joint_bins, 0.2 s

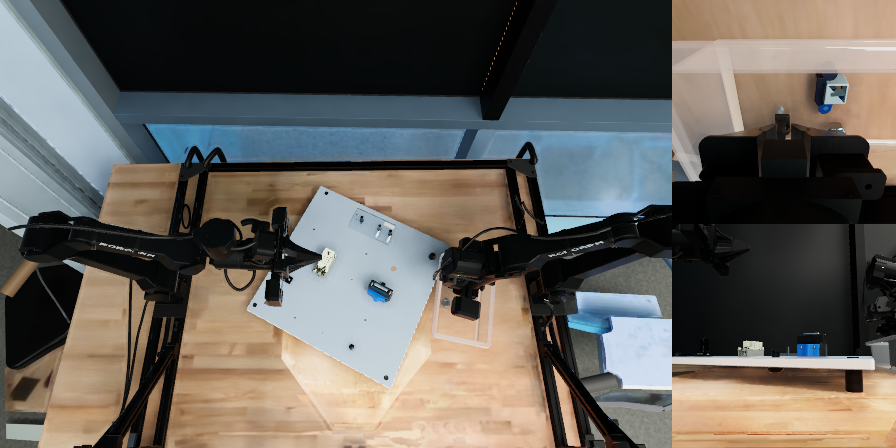R joints -1 70 28 -32 4 10, 214 -16 21, 26 -7 -96, 21 98 -2, 11. Camera 480 311 1054, 2 -43 -90, -100 -1 -2

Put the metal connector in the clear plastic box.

127 127 127 128 127 126 75
